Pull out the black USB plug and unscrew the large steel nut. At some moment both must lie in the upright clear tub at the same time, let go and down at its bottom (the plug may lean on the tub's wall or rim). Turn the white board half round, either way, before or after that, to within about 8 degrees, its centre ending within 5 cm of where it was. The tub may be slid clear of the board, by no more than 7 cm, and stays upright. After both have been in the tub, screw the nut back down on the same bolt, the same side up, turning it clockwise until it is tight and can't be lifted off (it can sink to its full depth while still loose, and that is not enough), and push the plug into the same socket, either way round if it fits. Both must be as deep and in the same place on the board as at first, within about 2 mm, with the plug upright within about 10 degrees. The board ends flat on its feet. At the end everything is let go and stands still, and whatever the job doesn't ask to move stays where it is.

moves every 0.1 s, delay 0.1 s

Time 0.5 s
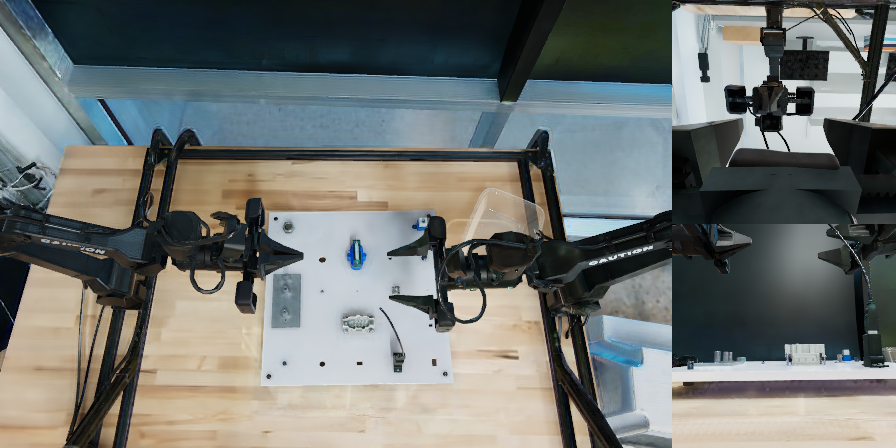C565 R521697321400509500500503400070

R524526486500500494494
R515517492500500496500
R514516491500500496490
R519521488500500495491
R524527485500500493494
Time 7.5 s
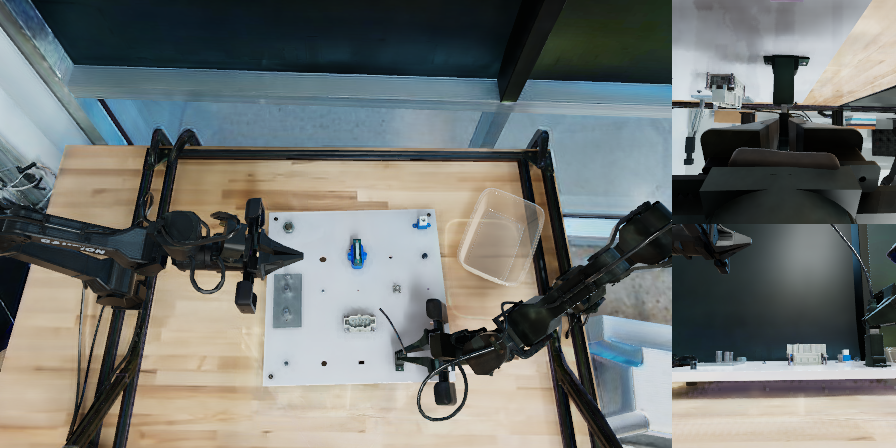C565 R529740296410544500502503400007

R498494499
R497493499
R497492499
R498493499
R498492499
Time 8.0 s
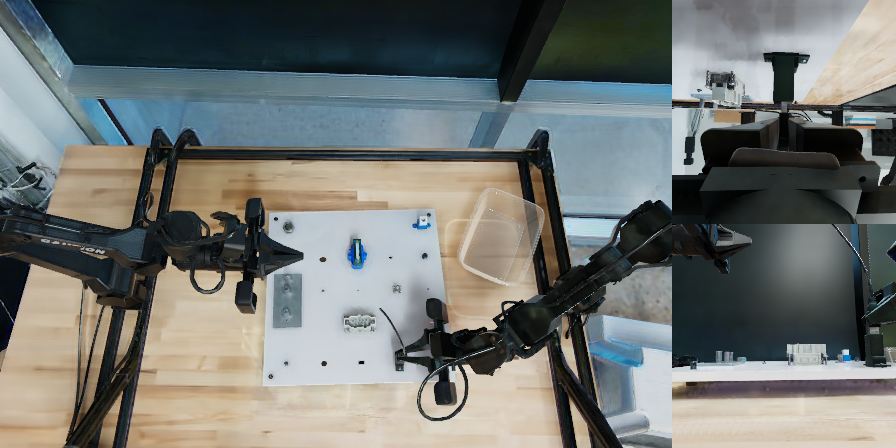C565 R529740296410544500502503400007

R498491499
R498489498
R499489499
R500489500
R500487500
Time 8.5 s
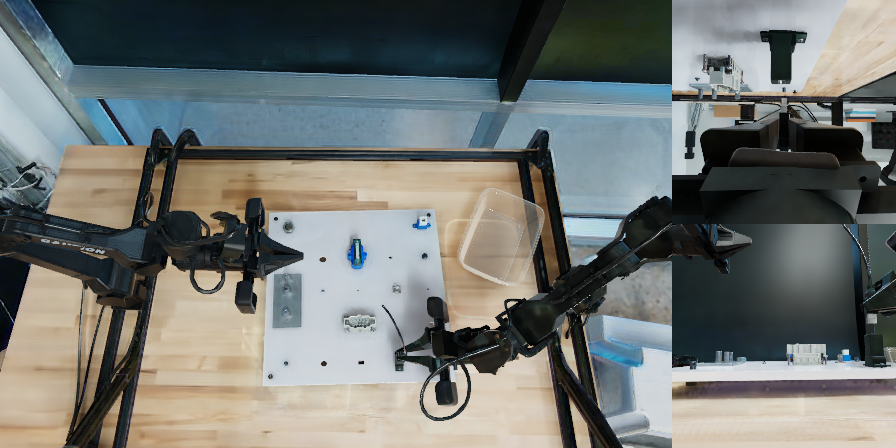C565 R528735295409542499502502400007

R500491500
R500497500
hold
hold
R508498510497507498494
R516497520493514496494
